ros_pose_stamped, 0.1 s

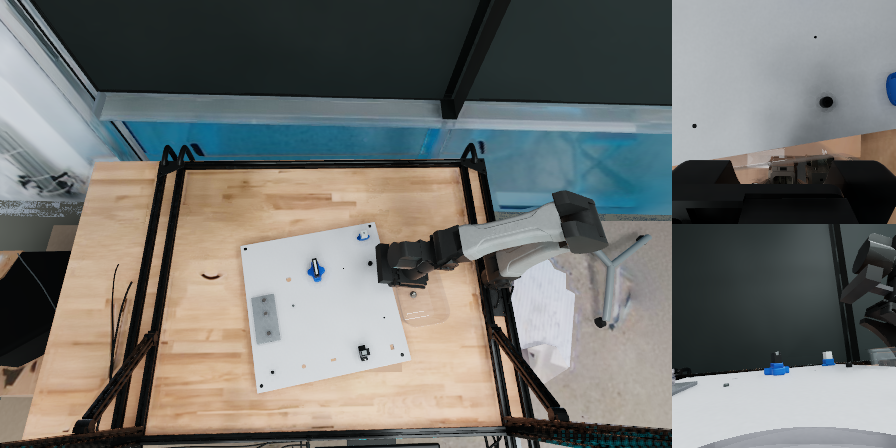R 233 6 32, 34 1 -94, 2 -100 0, 30. Camera 451 302 1063, -2 -41 -91, -100 1 2
pose: {position: {x: 0.2331, y: 0.0058, z: 0.0319}, orientation: {x: -0.985, y: -0.010, z: -0.171, w: 0.001}}
gripper: {position: 0.0300}

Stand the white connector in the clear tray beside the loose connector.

pose: {position: {x: 0.2354, y: 0.0061, z: 0.0339}, orientation: {x: -0.985, y: -0.013, z: -0.173, w: -0.001}}
gripper: {position: 0.0194}
